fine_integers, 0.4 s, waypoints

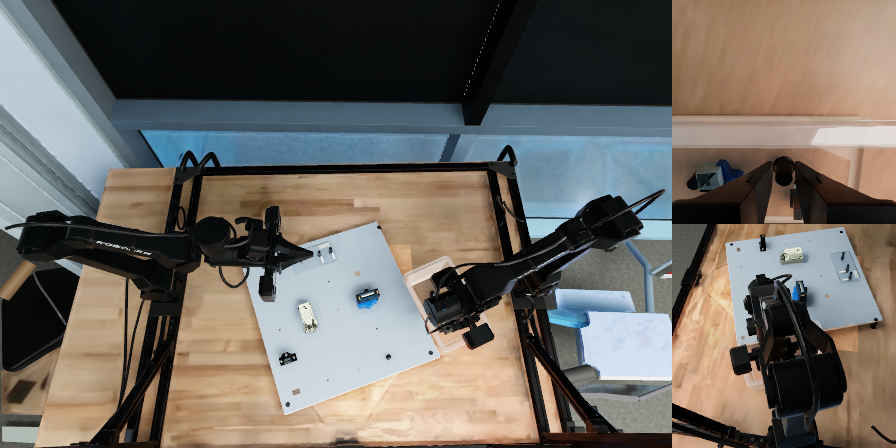R 191 70 26, 0 -2 -100, -40 92 -2, 15. Camera 482 327 1047, 0 -44 -90, -100 1 0
19108,7012,2572,6385,-30661,355,1546

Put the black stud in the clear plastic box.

19038,7018,1838,6461,-30614,311,0
